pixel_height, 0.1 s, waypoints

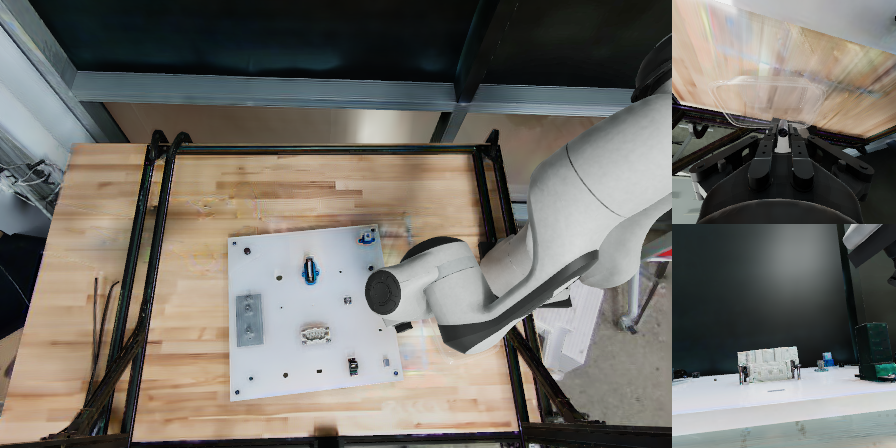R 280 912 231, 56 80 18, -32 1 95, 15. Camera 1041, 3 91 40, 100 -4 0

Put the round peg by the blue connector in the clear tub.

R447302068500500501485
